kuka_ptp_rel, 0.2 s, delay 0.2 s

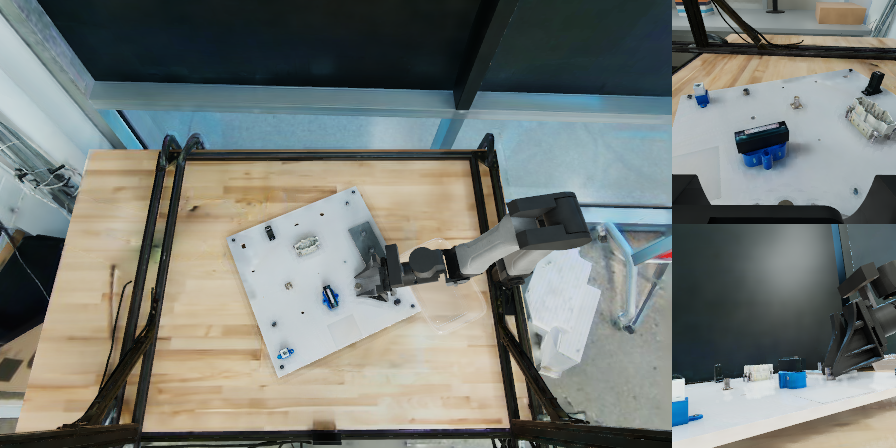R joints 6 92 19 54 1 0, 376 34 45, 95 8 -31, 8 -100 1, 44. Camera 451 304 1059, -1 -40 -92, -100 0 1

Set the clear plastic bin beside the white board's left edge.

PTP_REL {A1 -5.92, A2 -7.25, A3 6.47, A4 -19.69, A5 -8.45, A6 -2.37}
GRIP(44.3)
